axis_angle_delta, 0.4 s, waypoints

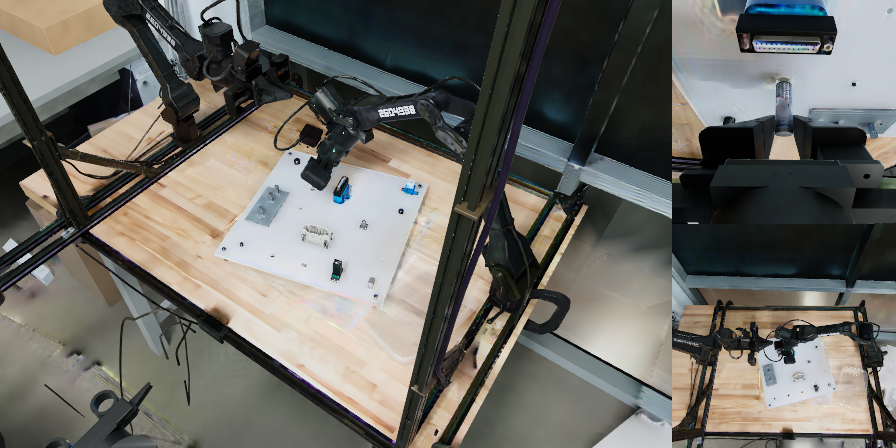R 513 -34 84, 50 13 -85, -26 96 0, 16. Camera -58 674 903, 39 -55 -74, -81 -58 0

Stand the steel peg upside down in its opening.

position: 0.1 0.0 -0.6; rotation: -0.43 -0.49 0.76 0.5; gripper: 0.0
